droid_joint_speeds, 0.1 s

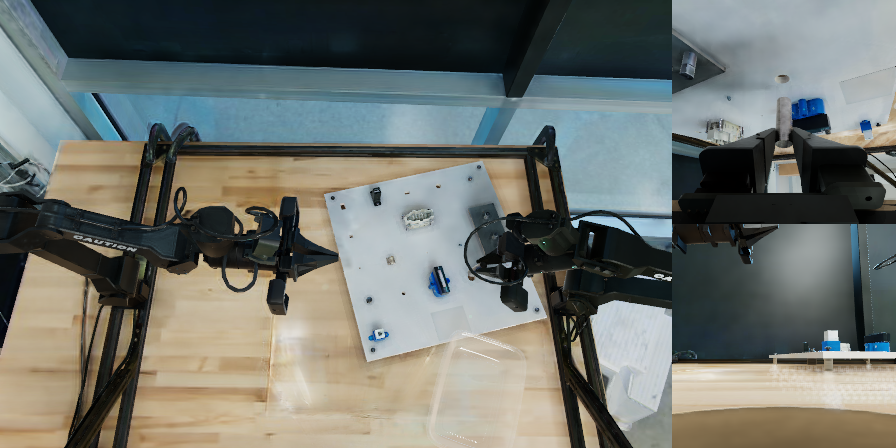R joints -20 26 19 -39 -8 -4, 194 -45 94, 69 -11 -72, 20 98 5, 16. Camera 486 304 1043, 0 -42 -91, -100 -2 1

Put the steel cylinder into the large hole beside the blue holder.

[0.05, 0.02, -0.05, 0.10, 0.05, 0.04, 1.00]
